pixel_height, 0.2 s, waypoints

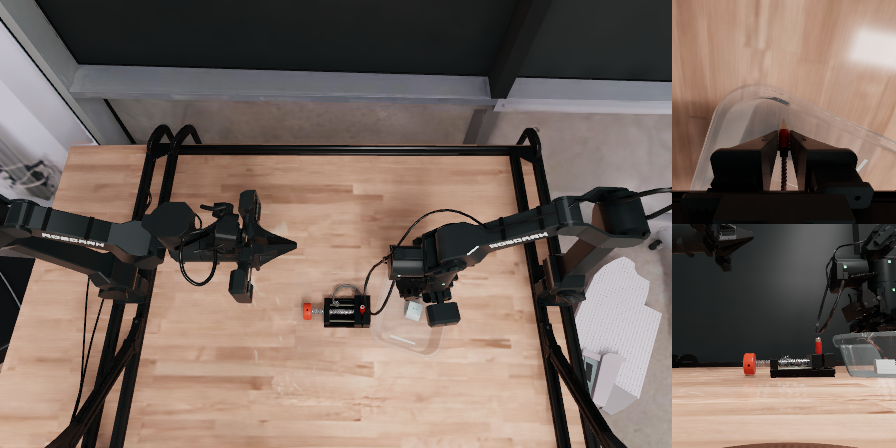R 195 988 312, -1 100 -1, 12 -1 -99, 10. Camera 1016, -1 90 43, 100 1 0

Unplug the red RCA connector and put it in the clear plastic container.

R429291026500500499490
